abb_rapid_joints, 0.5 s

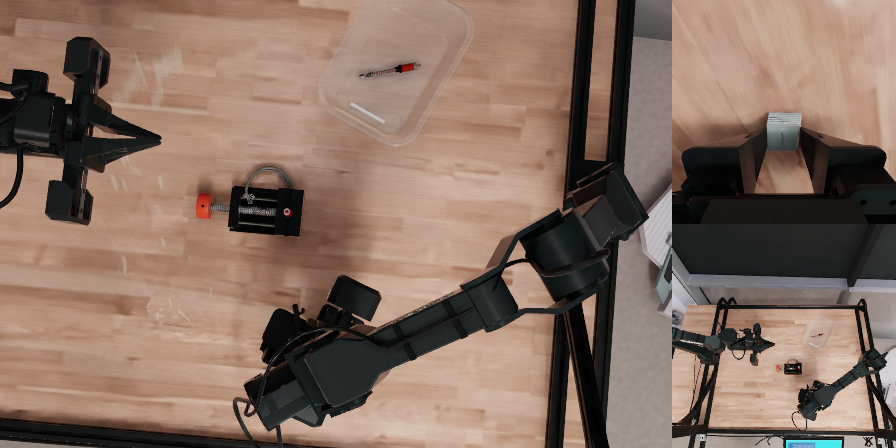R joints 34 122 88 -52 4 54, 345 221 20, 10 -3 -99, 34 94 0, 29. Camera 336 136 1054, 1 -7 -100, -100 -10 0
MoveAbsJ [34.3,122.0,87.8,-52.4,4.0,54.3], vmax, fine, tool0;
g_MoveTo 29.2;

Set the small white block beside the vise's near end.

MoveAbsJ [32.6,117.8,87.1,-55.6,4.0,51.3], vmax, fine, tool0;
g_MoveTo 0.0;
